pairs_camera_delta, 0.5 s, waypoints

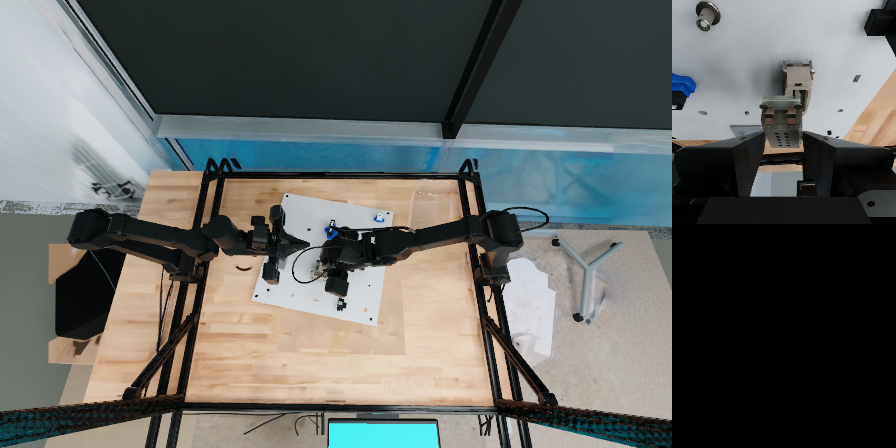R -23 116 947, -60 22 77, -21 89 -41, 33. Camera 1025, -1 -42 -91

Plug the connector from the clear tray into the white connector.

position x=-13 y=+10 z=-3 rotation rx=+0.0 ry=-0.5 rz=+0.2 grip=-33
